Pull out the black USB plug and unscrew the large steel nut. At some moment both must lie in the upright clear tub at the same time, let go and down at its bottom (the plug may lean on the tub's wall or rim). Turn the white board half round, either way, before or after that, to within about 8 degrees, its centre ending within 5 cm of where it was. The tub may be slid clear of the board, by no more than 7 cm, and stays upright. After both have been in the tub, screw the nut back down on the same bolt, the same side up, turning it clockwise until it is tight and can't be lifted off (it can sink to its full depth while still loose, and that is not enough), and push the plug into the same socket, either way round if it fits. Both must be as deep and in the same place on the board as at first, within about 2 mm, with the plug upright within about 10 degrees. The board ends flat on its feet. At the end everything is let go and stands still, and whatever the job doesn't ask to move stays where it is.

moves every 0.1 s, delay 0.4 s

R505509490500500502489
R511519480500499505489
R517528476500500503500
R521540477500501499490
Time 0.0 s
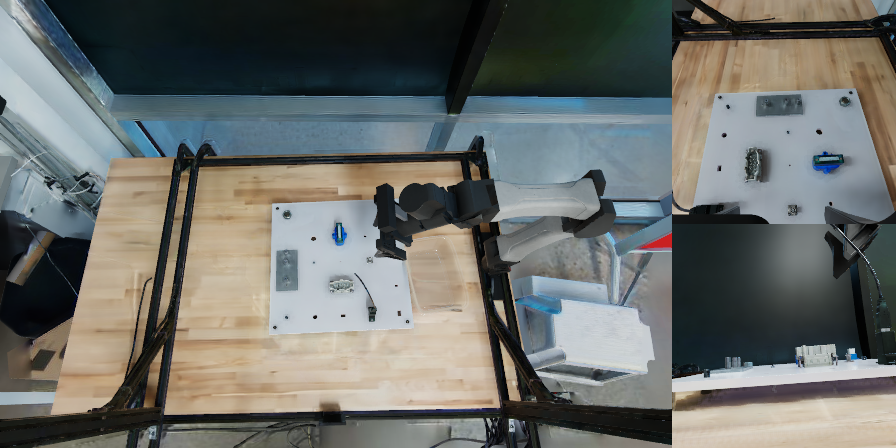C567 R517711334424564497498502600074

R518543478500503500487
R517541481501504499500
R516541481501504499490
R513540480501505500489
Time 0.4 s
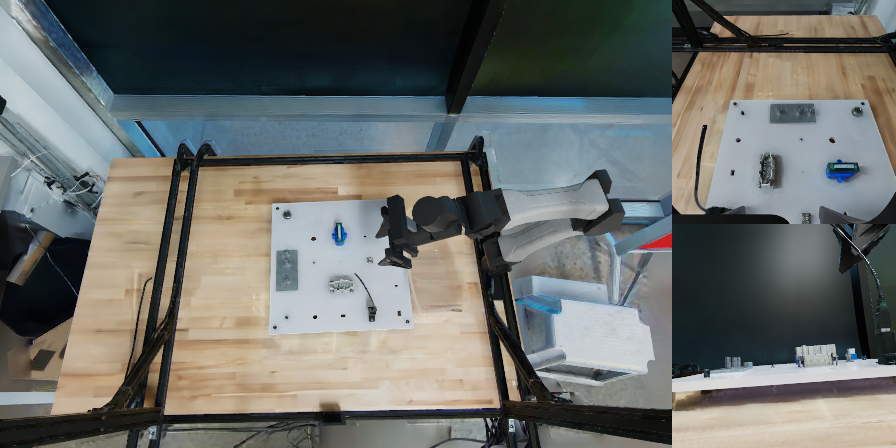C567 R518712327418557494494502600058

R512539483501505499500
R510541483502505498493
R507540483502505498492
R507542483502505497500
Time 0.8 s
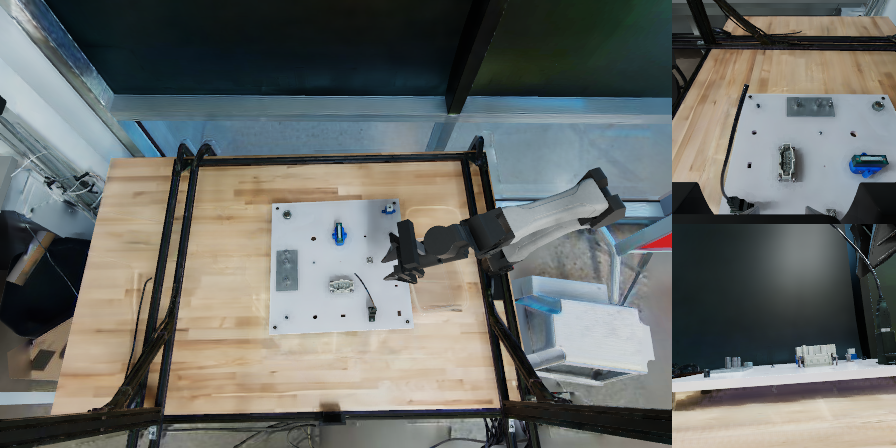C567 R522720318416553492492502600040

R507539494503505495500
R506536497503505494492
R504532496503504495492
R504533493503503495500
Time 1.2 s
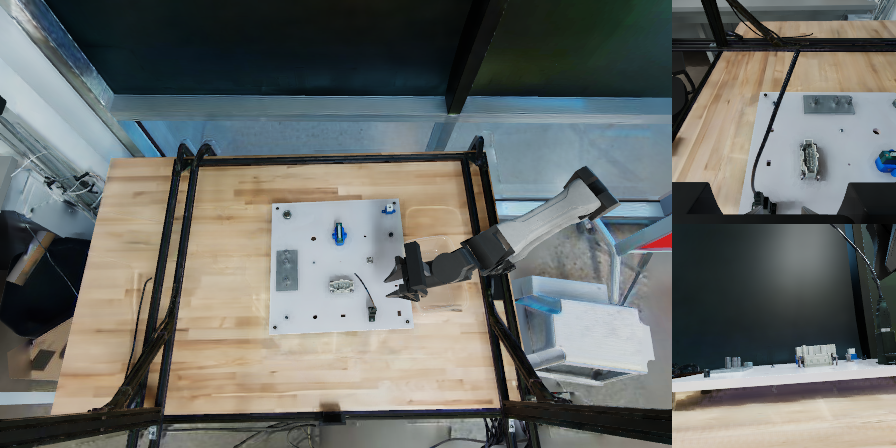C567 R523728308413548490491504600034

R506534496504503494500
R506531498504503495500
R506528499503503495500
R506528500503502495500
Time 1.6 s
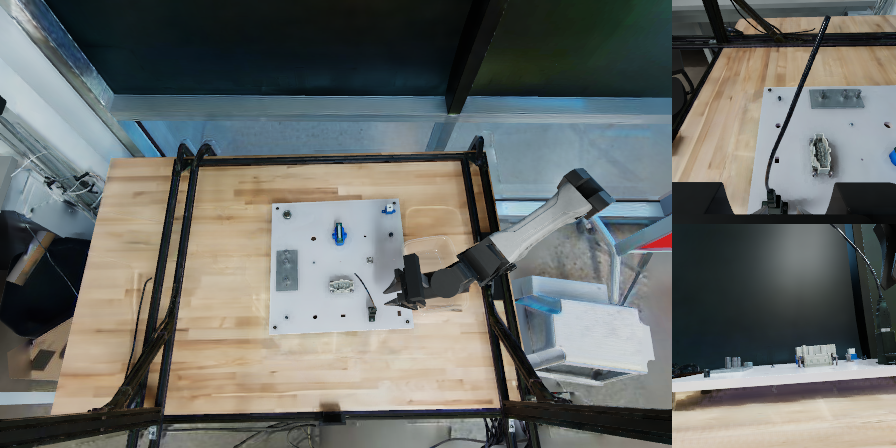C567 R523732304413548492493504600026

R506528500503502495500
R506529499504502495500
R507528500504502495500
R508525503504502495500
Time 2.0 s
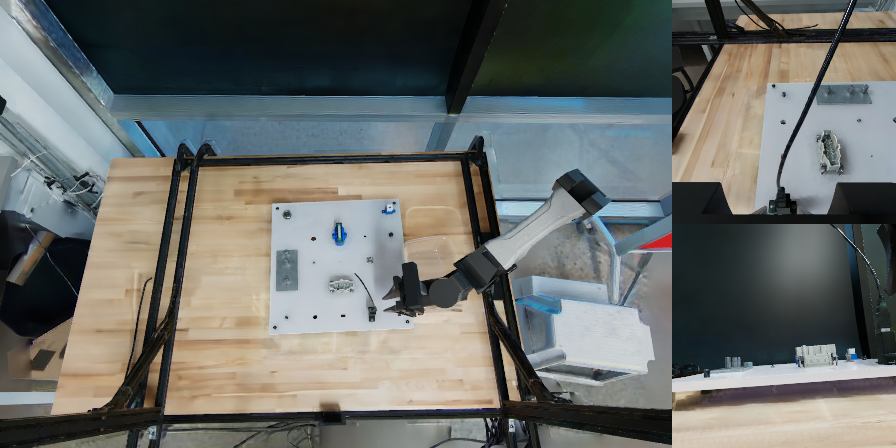C567 R523735301413548493494504600026

R508523506504502495500
R507522506504501495500
R508522505504501495500
R508522505504501495500
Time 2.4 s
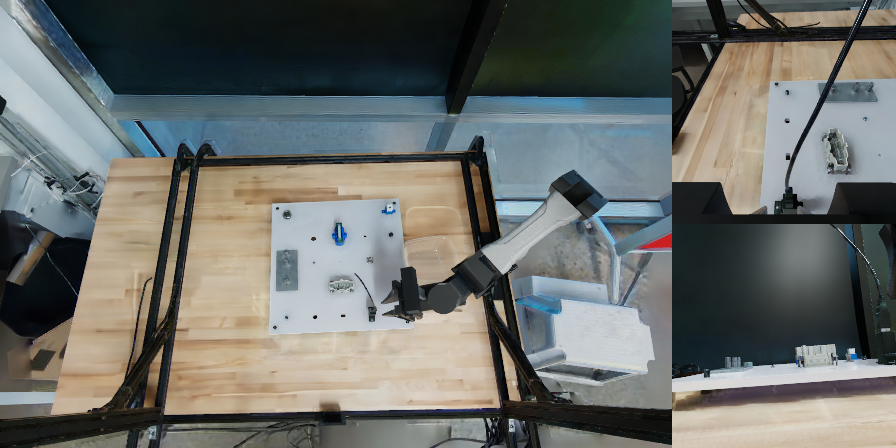C567 R522737299413548493494504600026

R506518504503501496500
R503510503502501497500
R501504501
hold
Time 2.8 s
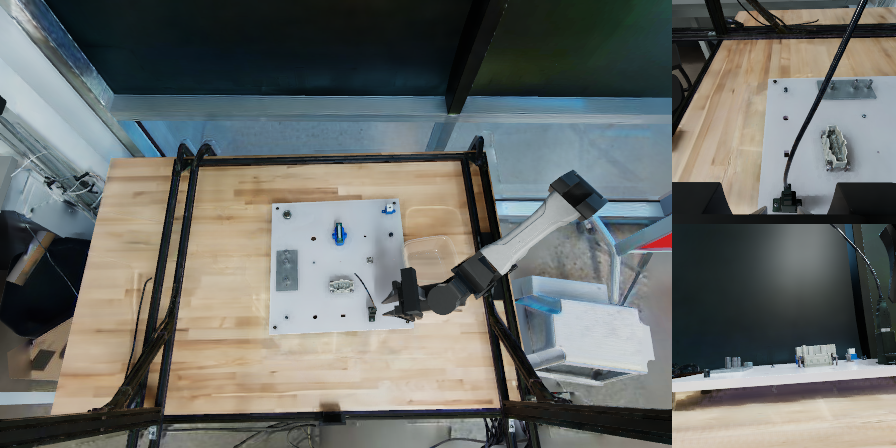C567 R522738299413549494495504600026

hold
hold
hold
hold
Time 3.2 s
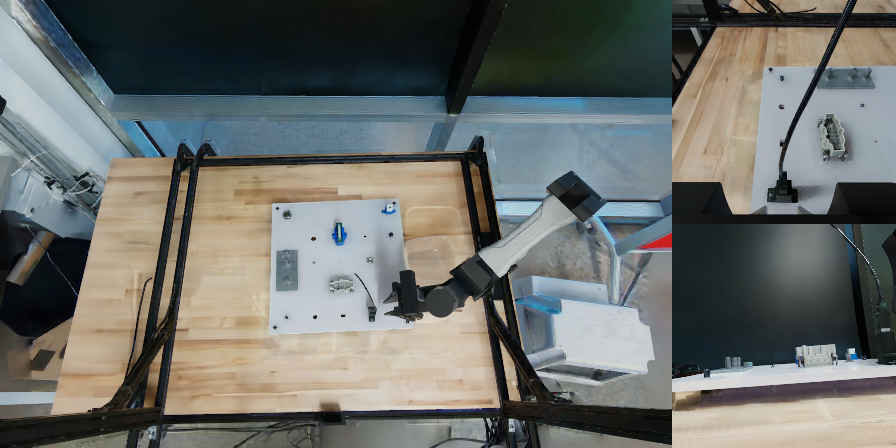C567 R524743300415552496496501600026

hold
hold
R494501500
R489504500
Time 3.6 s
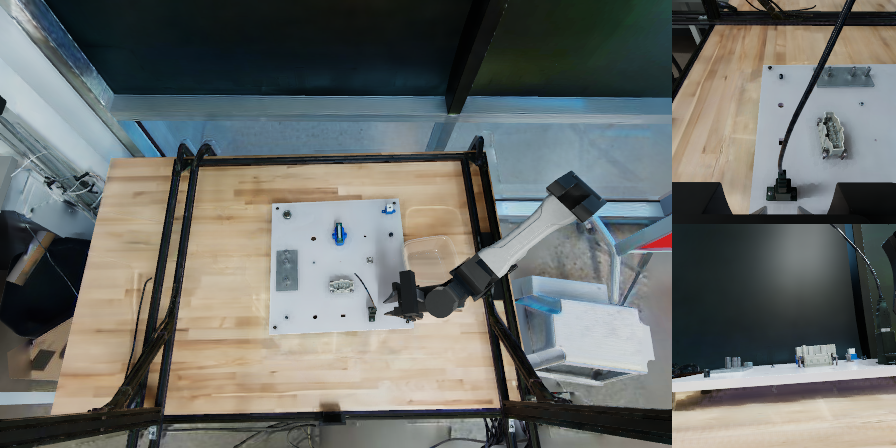C567 R524743301415553496496501600026

R485505499
R485502499
R485500500
R488496499499499502500
R488494498499498503500
R486493498498498503500
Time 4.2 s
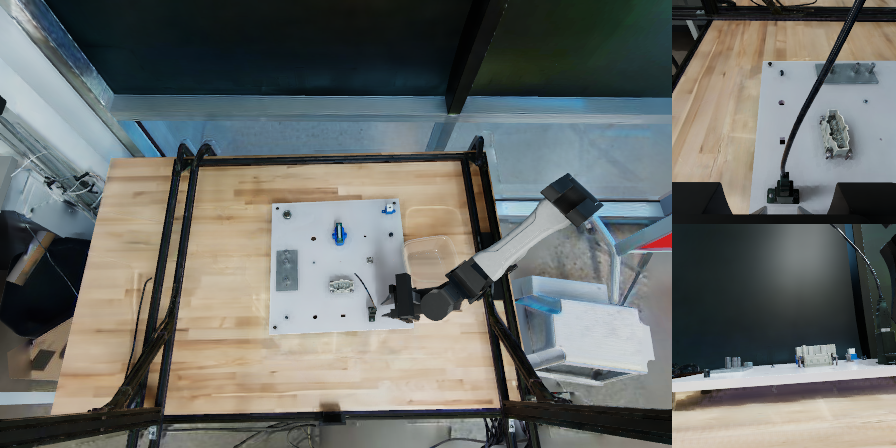C567 R523746300416554497496500600026

R486495499
R486497499
R487494497
R489491497
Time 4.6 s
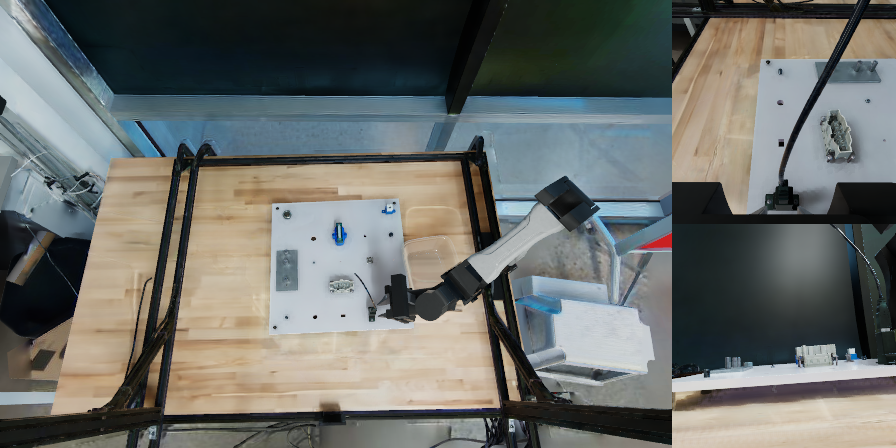C567 R521748300416554497497500600026

R490489497499499503500
R490487497499499503500
R490488498499499503500
R490488498499499503500
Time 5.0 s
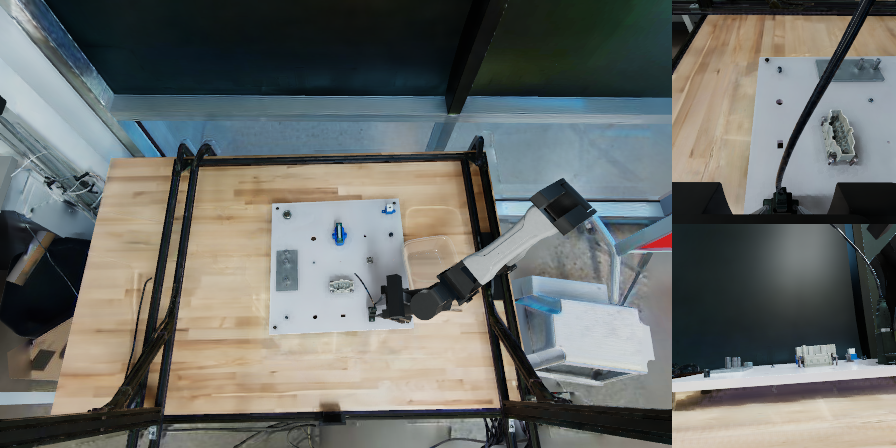C567 R519750301416555497497500600026

R493492499
R496495499
R498498499
hold
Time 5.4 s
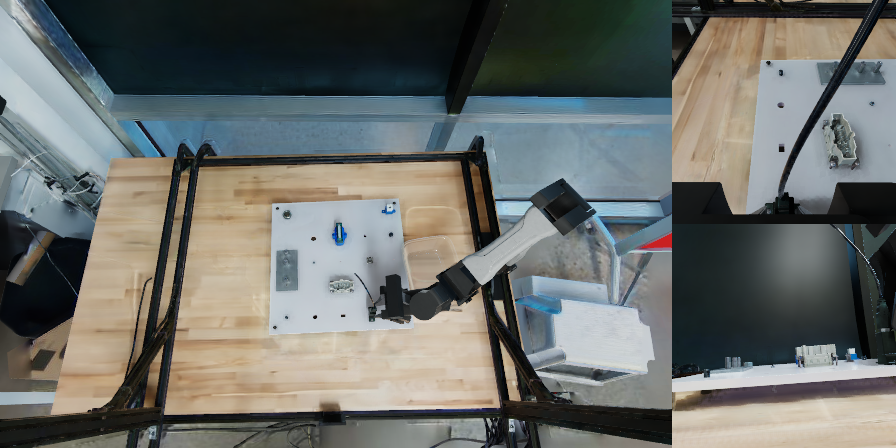C567 R518749300416554497496500600026

R499499500499500501474
R500499500499500500474
R501501500500500500490
R501501499499500500495
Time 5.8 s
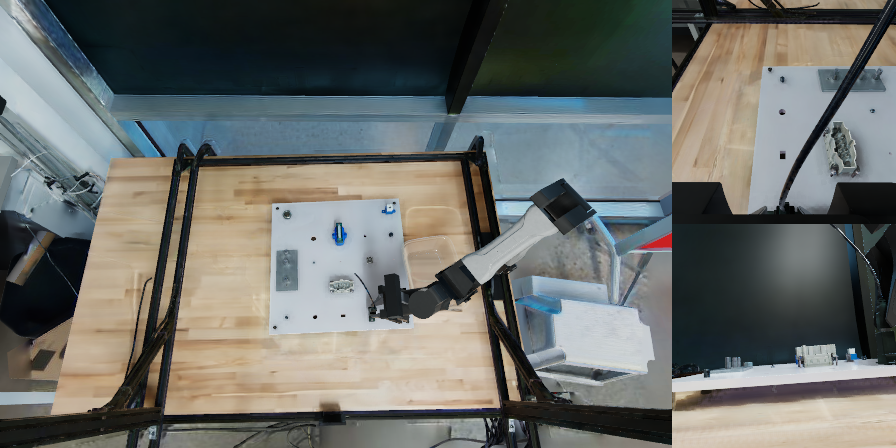C567 R517747300415553496495501600026

R501501499500500500495
R501501499500500500495
hold
hold
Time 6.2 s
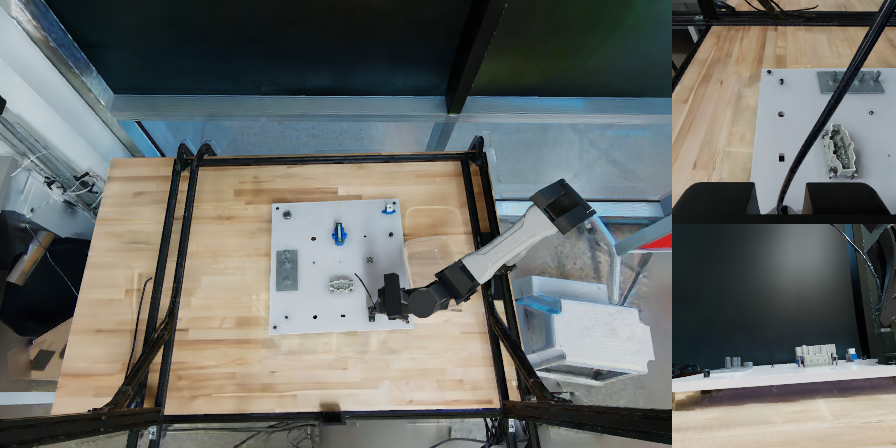C567 R516747300415552496496501600006

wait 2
R500495500
R499490500
R498486500
R498481500
R497481499
R496482499498500503495
R495482499498500504495
R496482498498500504495
R496482498498500504495
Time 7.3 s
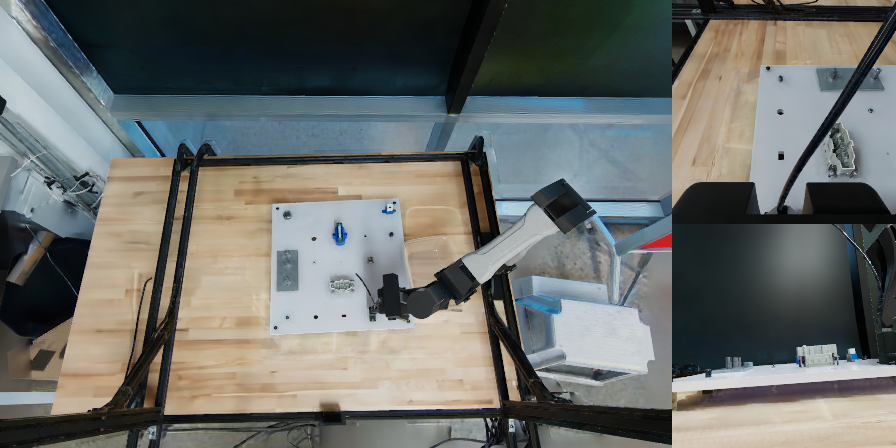C567 R517747300416555497496500600006

R496482498498500504495
R496482498498500504495
R496482498498500504495
R495483498498500505495
R494483498498501505495
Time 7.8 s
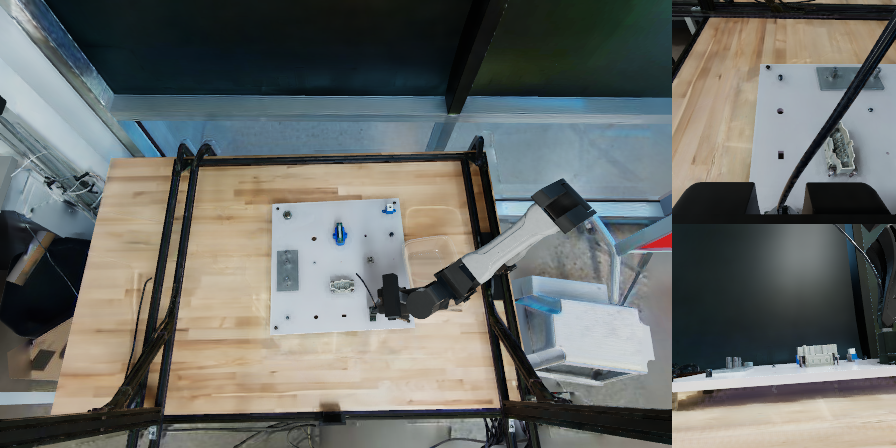C567 R517747300417555497496500600006

R493484498498501505495
R493484499498501505495
R493485499498501505495
R494486498498501505495
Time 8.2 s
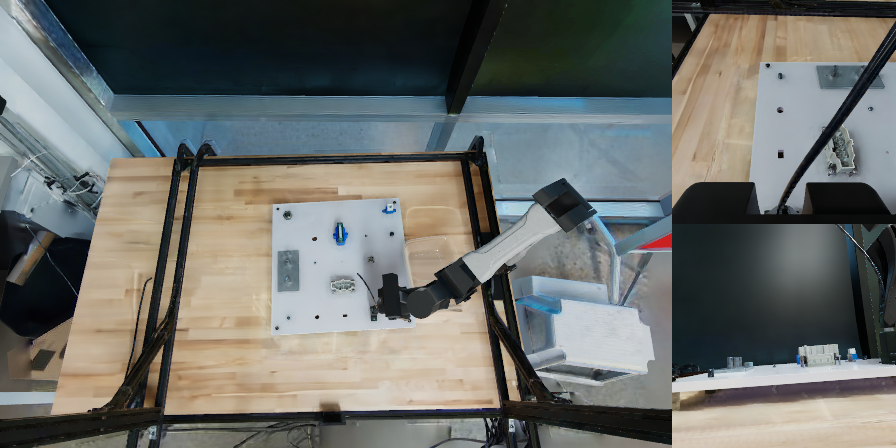C567 R518747301418557496495499600006

R494487498499500504495
R494490499499501503495
R495492499
R497496500
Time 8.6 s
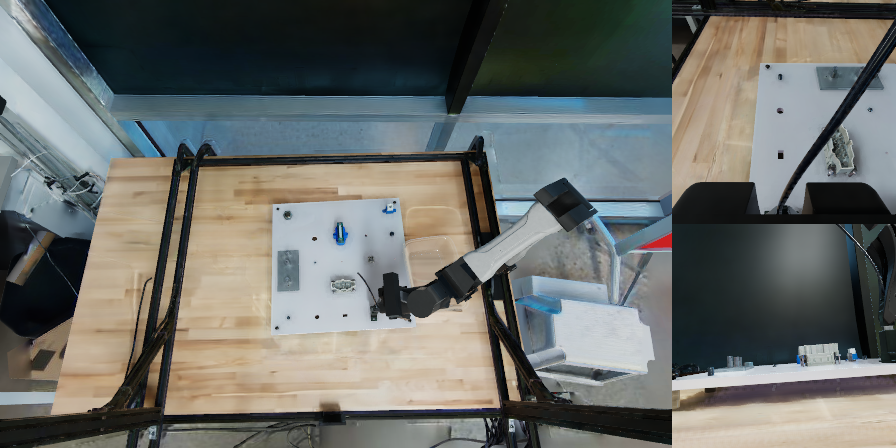C567 R518746301417556496495500600006

R499499501
hold
hold
R500500502
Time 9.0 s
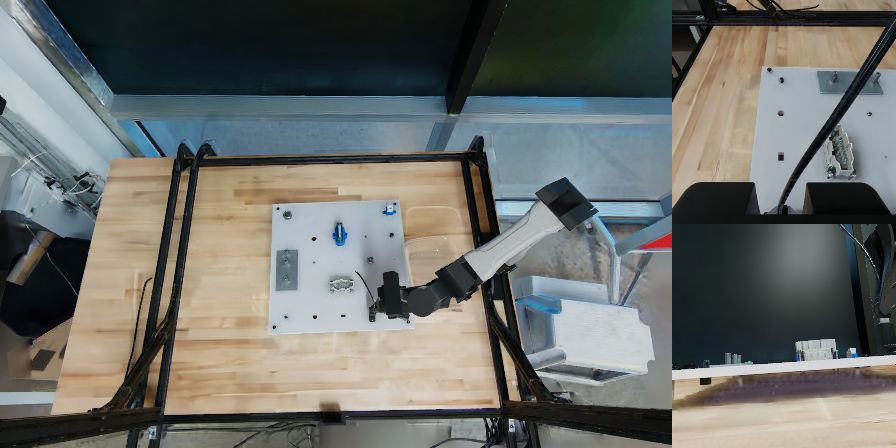C567 R516743300416554496495501600006

R500501502
R500501502
R500501502
R500501502
R500501502
R501504502
R515540505506498488495
R519559504508496483495
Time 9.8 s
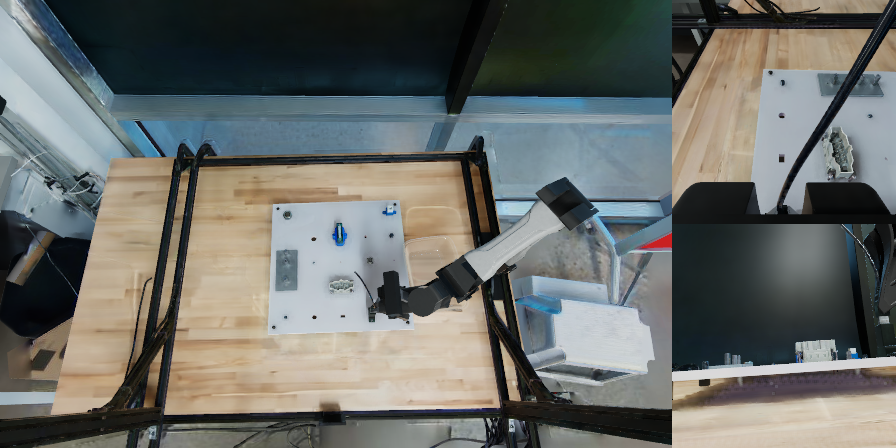C567 R516742300415553495495502600006

R517554503507496485495
R514541501504496488495
R509522499502497493495
R504508497500498498495
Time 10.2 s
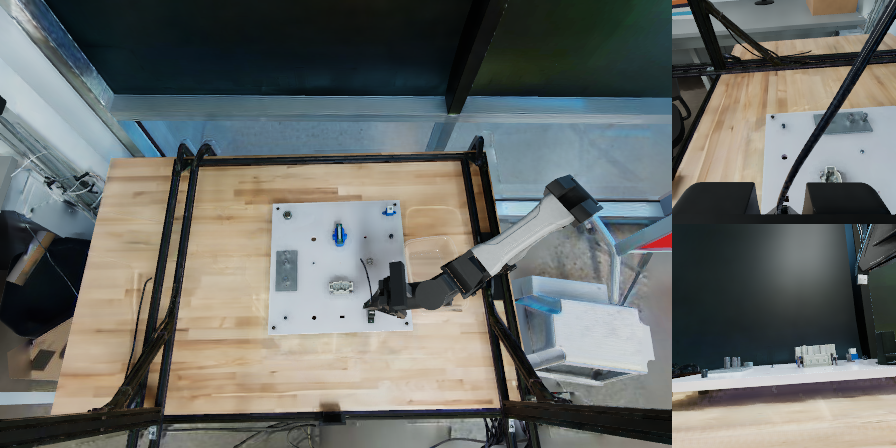C567 R511730299409541497499506600006

R501503498
R501502500
hold
hold
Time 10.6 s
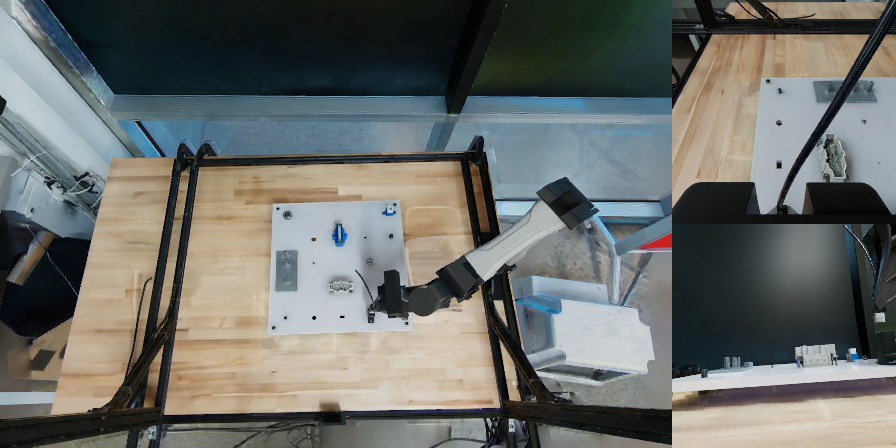C567 R515742300415552497497501600006

hold
R507496505496506496495
R515493510493512492495
R517484512489517491495
R514475510486521494495
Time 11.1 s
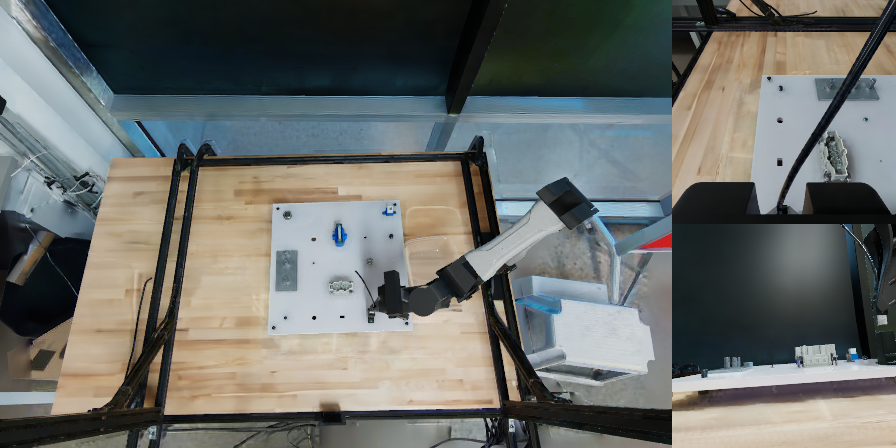C567 R516742300415552496496501600006

R508464507483523499495
R507464508482525501495
R509470511483526500495
R511475513484526498495
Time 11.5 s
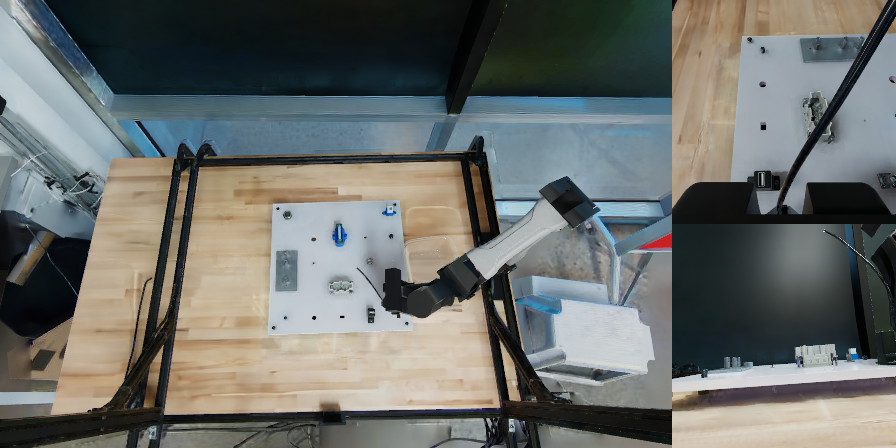C567 R525748305426567504505499600006

R512478513484526498495
R512479512484525499495
R513481510483524498495
R514482509483524498495
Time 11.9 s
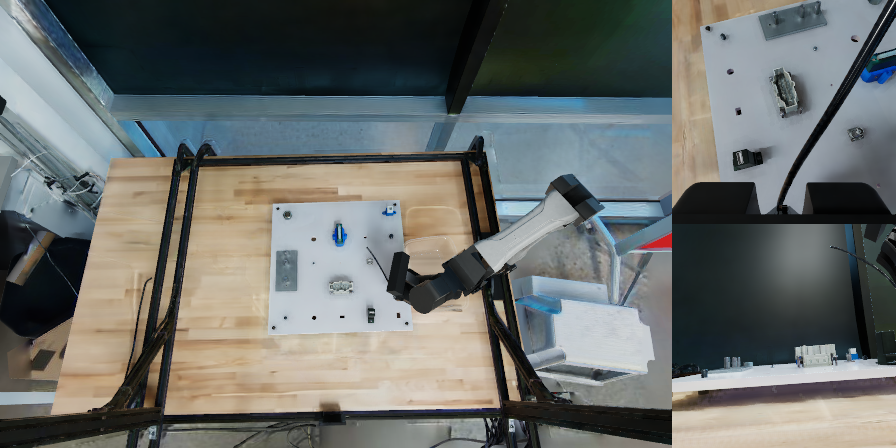C567 R532744309436575513527506596006

R514483509483524497495
R515483508484523497495
R514484508484523497495
R515485508484522497495
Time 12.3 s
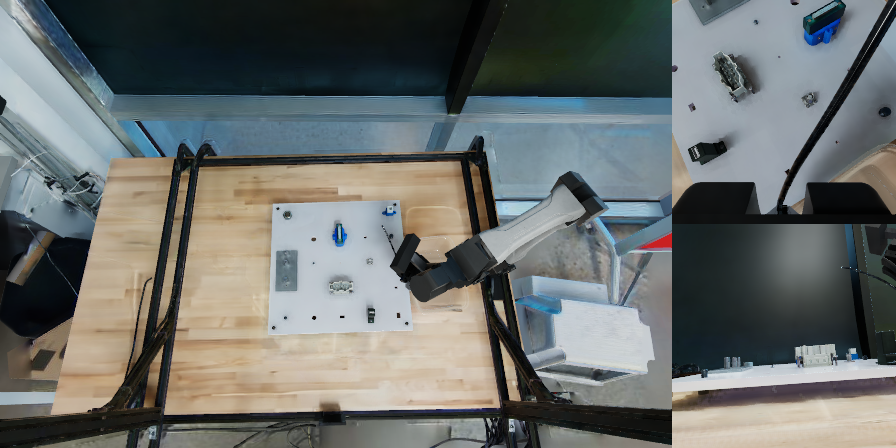C567 R541744316449584521550509586006

R515486508485522497495
R517488508485522496495
R516494508486522495495
R515500507487521495495
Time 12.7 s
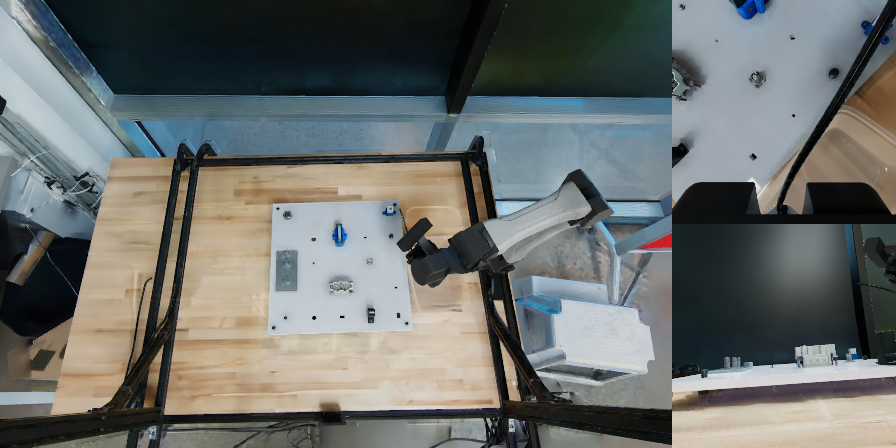C567 R549744322465591522570510570006

R514511505487520493495
R515521504488519492495
R510528501489518492495
R504529499490515493495
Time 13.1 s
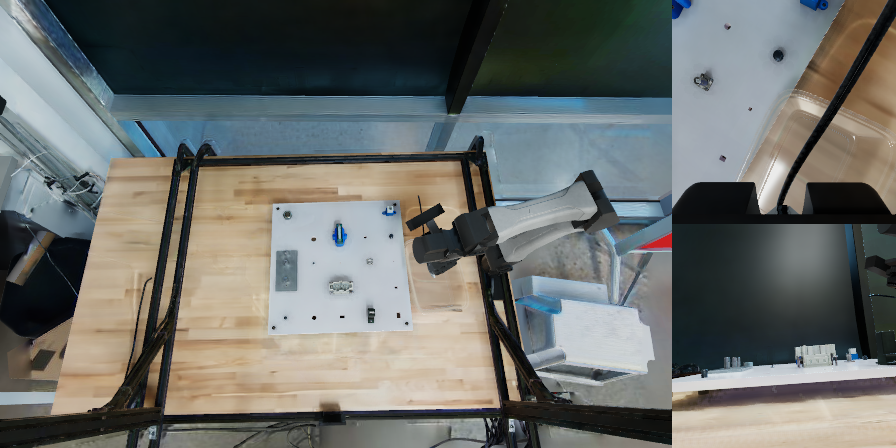C567 R555744327478596517586511551006

R502527498492513494495
R501516498494509496495
R500512498496508498495
R498511499497507499495
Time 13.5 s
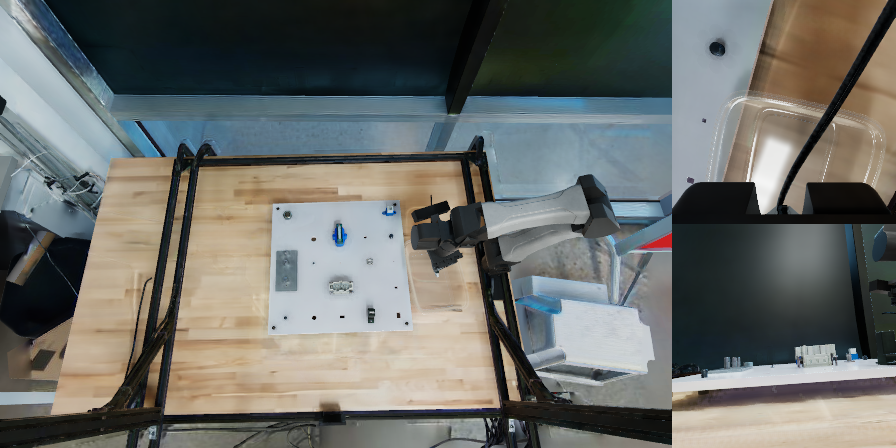C567 R560752329490599511594506532006

R499512500497507498495
R499511500498506498495
R499508500498505499495
R499505500499504500495
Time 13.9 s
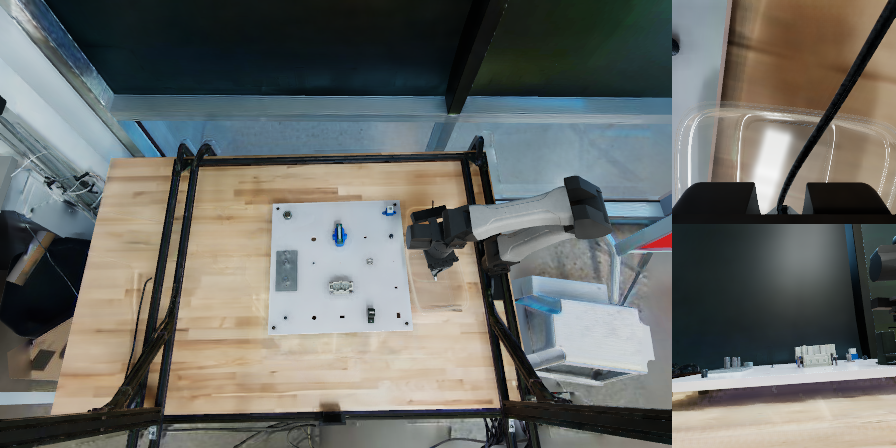C567 R560759329495600506597503525006

R499505500499504500495
R498506501499503500495
R498507501499503500495
R499505501
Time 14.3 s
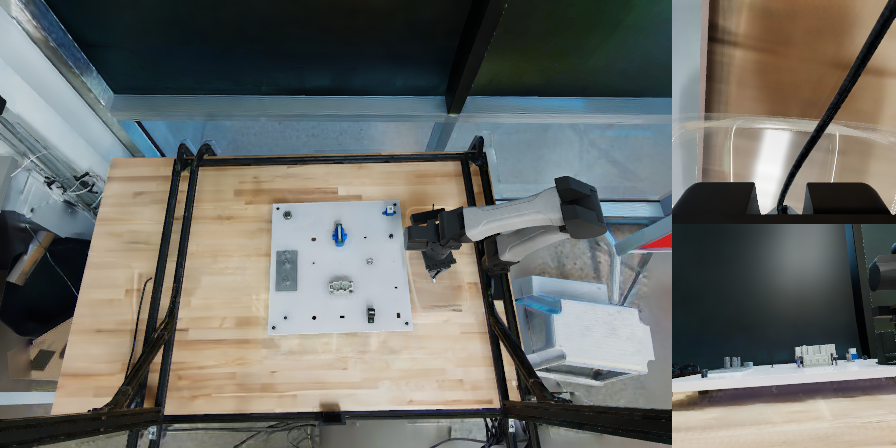C567 R561763328498600504598501521006

R500505501
R501504502
R501504502
R501504502
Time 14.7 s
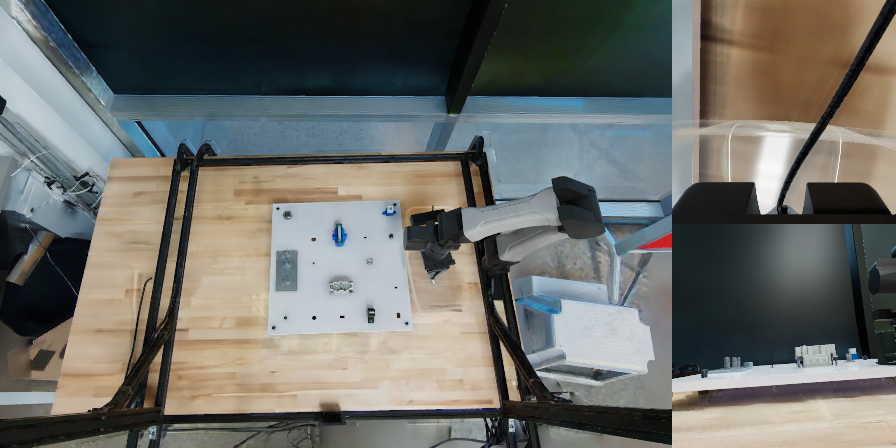C567 R560764328497600503598502520006

R501504502
R501504502
R501504502
R501504502
R502504502
R501504502
R501504502
R501504502
R501504502
R501504502501502499514
R502504502501502499506
R501503502501502499505
R500499502501502500494
R498498502
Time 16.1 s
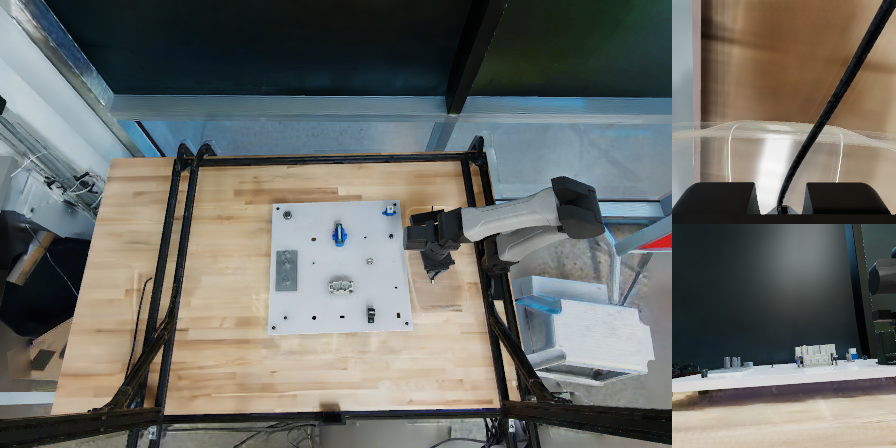C567 R560764328497600502598503520006

R498498502
R498498502
R498498501
R498498501
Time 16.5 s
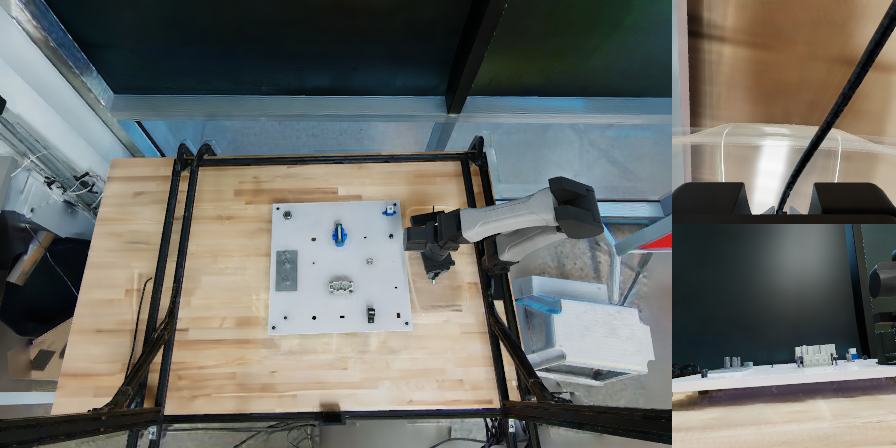C567 R561766328498600502598501519012

R498498500500500500512
R498498500500500501512
R497498500
R498498500
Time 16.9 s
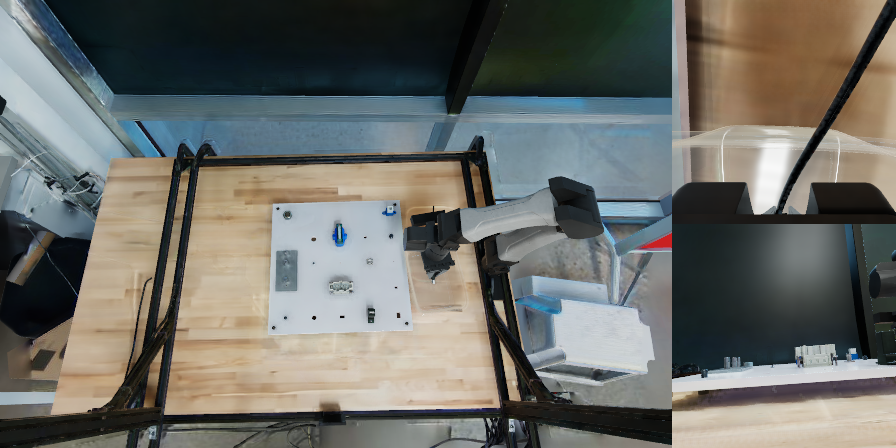C567 R560766328498600503598501518011

R498498500
R498498500
R498498500
R498498500500500501510
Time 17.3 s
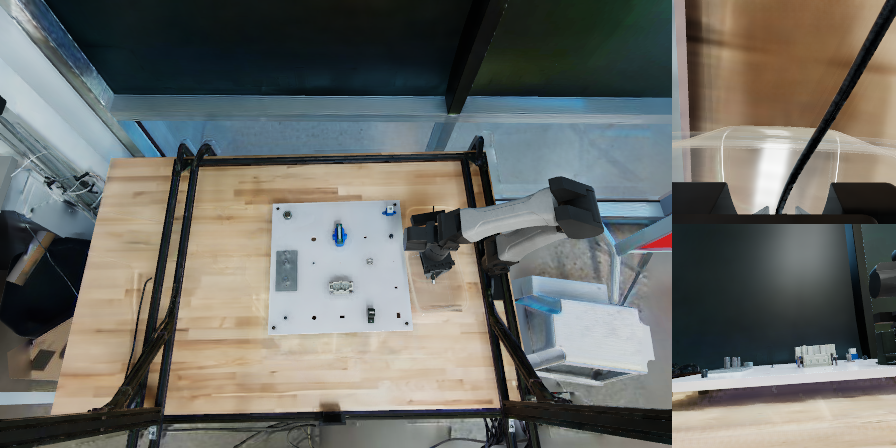C567 R560766328498600503598501518023

R498498500500500501510
R498498500
hold
hold
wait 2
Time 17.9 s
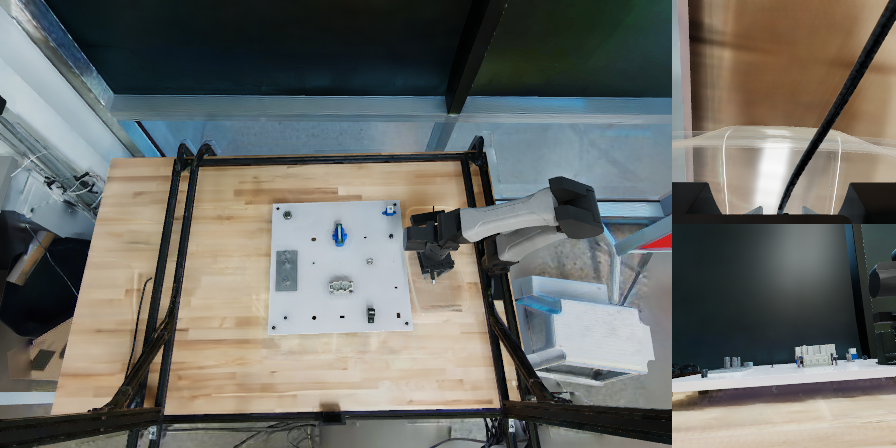C567 R560766328498600503598502518033

R500478499
R500455499500499500500
R492446498499496504508
R488449498499493507508
R489469497499487506506
R488484495499481505500
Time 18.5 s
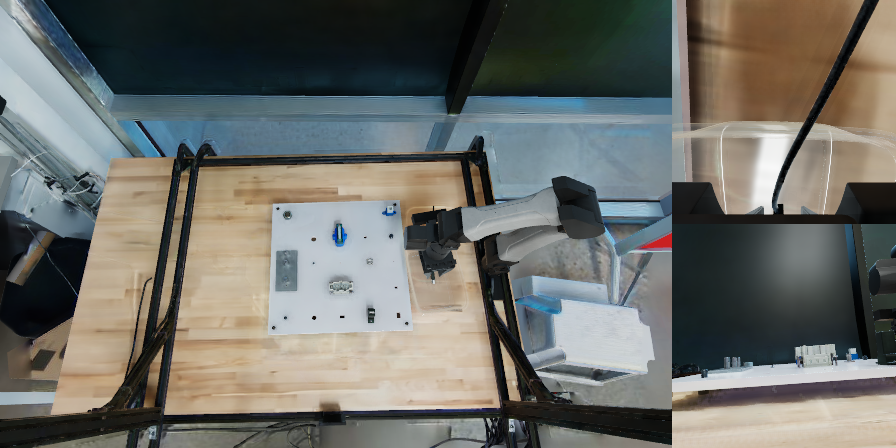C567 R562761328501600503598499518032

R488495494499476504500
R486500494499473504500
R486503493499470504505
R486504492499469504505
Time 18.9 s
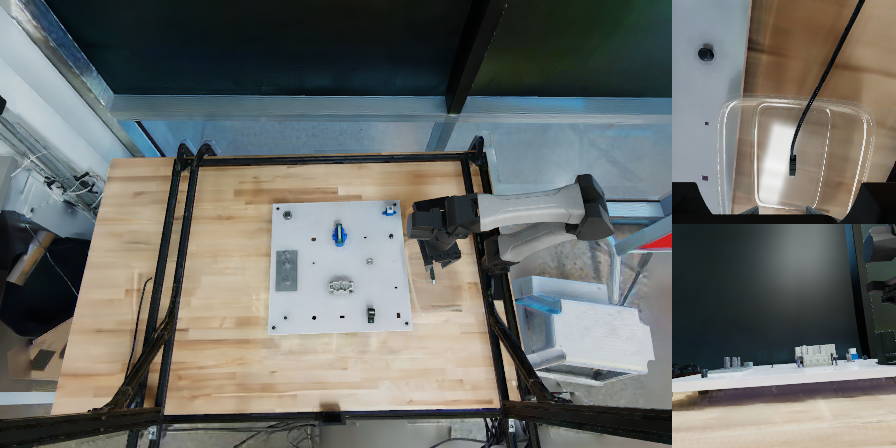C567 R558745329493600503597506522041

R486503491499468505500
R486503491499468505500
R486503490499468504500
R486504490499468504500
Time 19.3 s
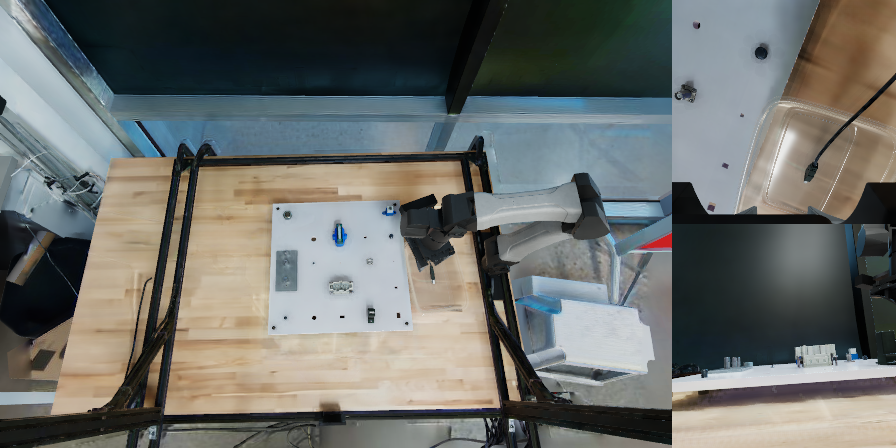C567 R552744328486599501589512543045

R486504490499468504506
R486504491499469505506
R485504491499469505505
R485504490499468505500
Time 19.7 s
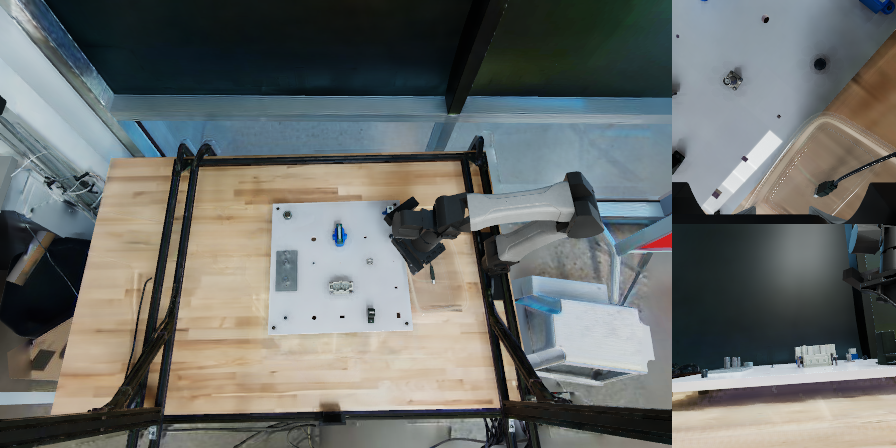C567 R547744327479598497573518565046

R485505490499468505500
R485505490499468505500
R485505490500468505505
R484505490500468506505
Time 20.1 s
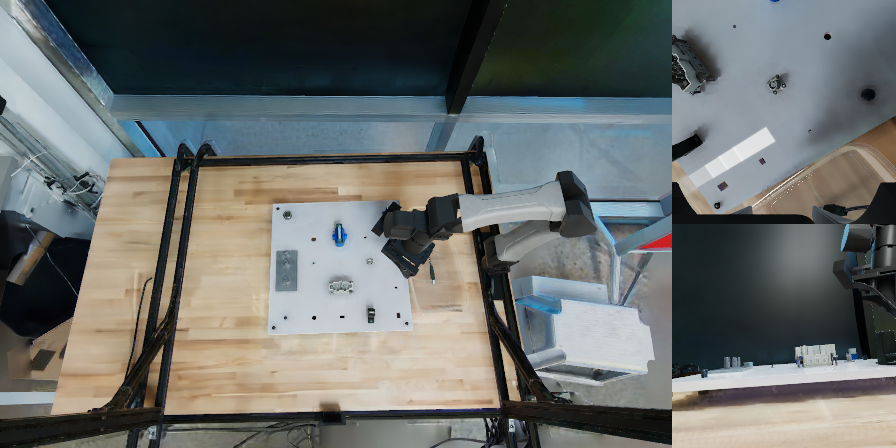C567 R542743326474596492555522580053

R483504490499468506500
R484505490499468506500
R483505490499468506500
R484506490499468506500
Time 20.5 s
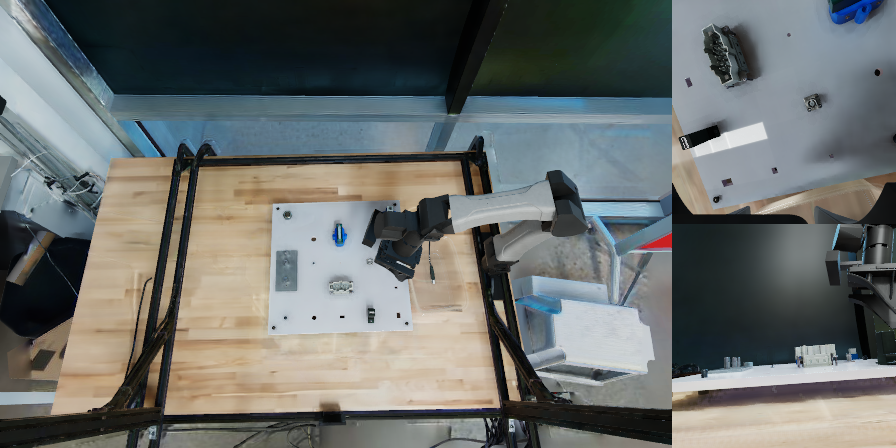C567 R537743325471595484530525592056

R483506489499468507506
R483506489499468507506
R483506489499467507505
R482506489499467507500
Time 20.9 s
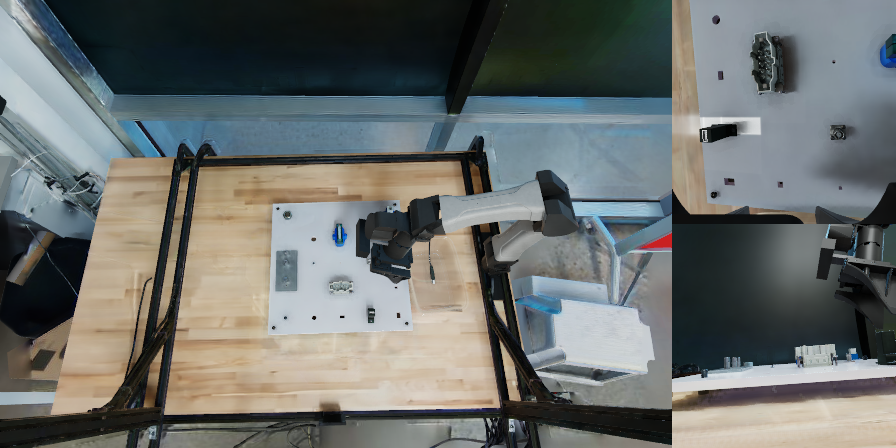C567 R531743324470592475499526597058

R483506489499468507500
R485507489499468506500
R486507488499468506500
R485508488499468506500
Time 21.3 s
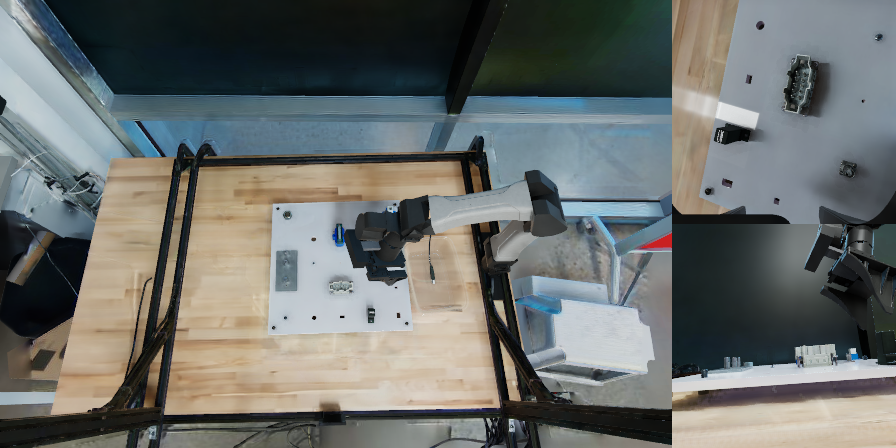C567 R526743323471590467471525593064

R485508488499468506506
R484508488499468506506
R484508489499468507505
R483509488499468507500
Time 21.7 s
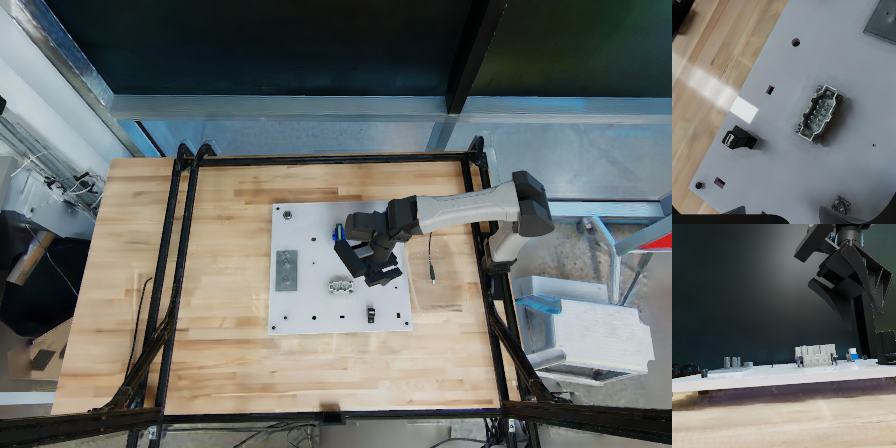C567 R520742322474588459446522581065

R483510488499468507500
R481512488499468508500
R480515488499468508500
R479517487498468507500
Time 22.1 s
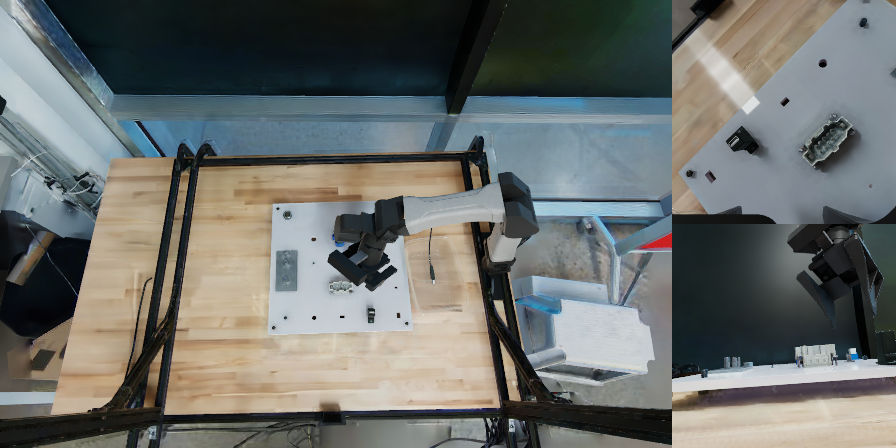C567 R516742321481586453425517563072

R479518487498470507500
R481518487498473506500
R484517488498476505500
R490514488498482504500
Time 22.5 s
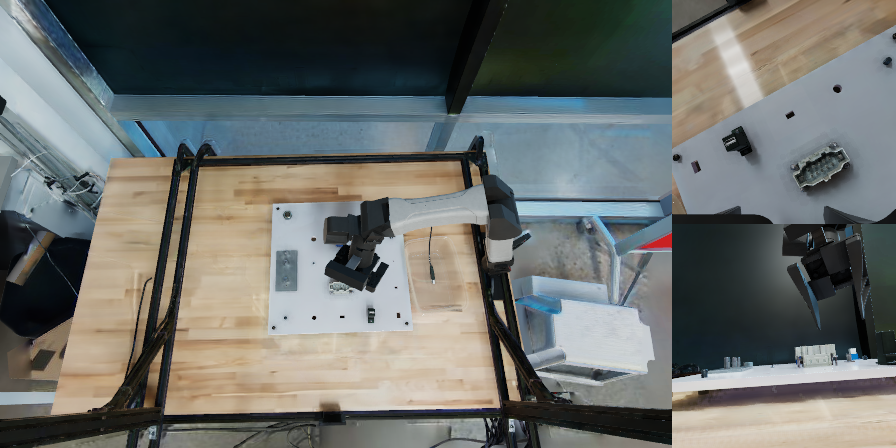C567 R510743320488585449409511540072

R492514489498485503500
R493514489499486502500
R492515489499486501500
R493517489499486500500
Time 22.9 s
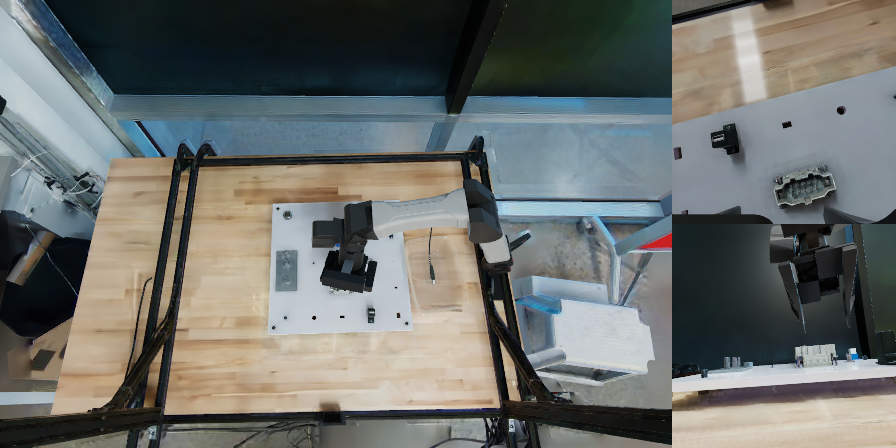C567 R504745319494585447402506521072

R493517489498487500500
R493516489498488500500
R496515490498490500500
R499514490498493499500
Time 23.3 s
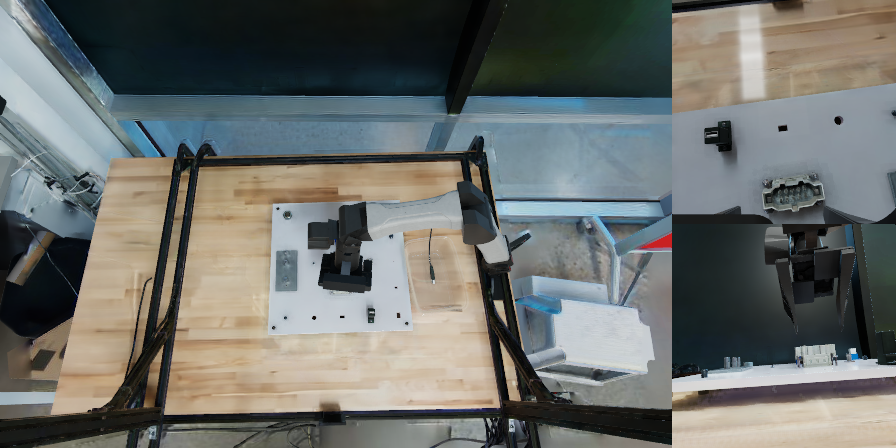C567 R501746319496584447400501510072

R501513490498495498500
R502513490498495497500
R502513490498496497500
R502513491498496498500
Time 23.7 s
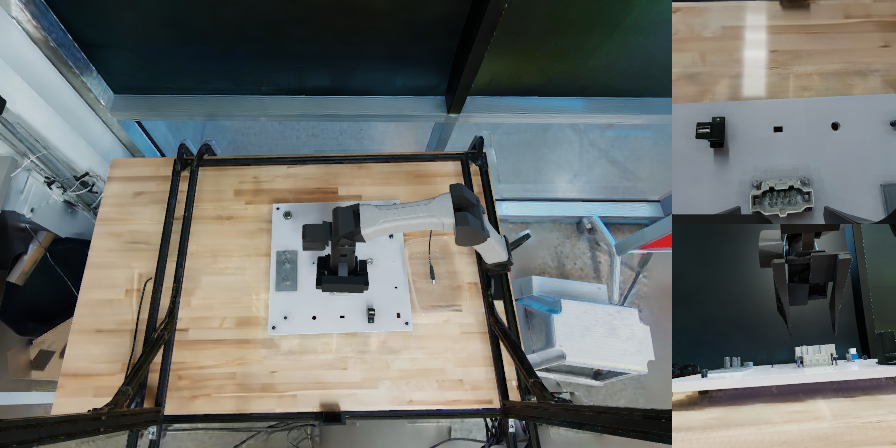C567 R499747318498584446400499501072

R503512492499497497500
R503508495499498498500
R502506498
R502503500
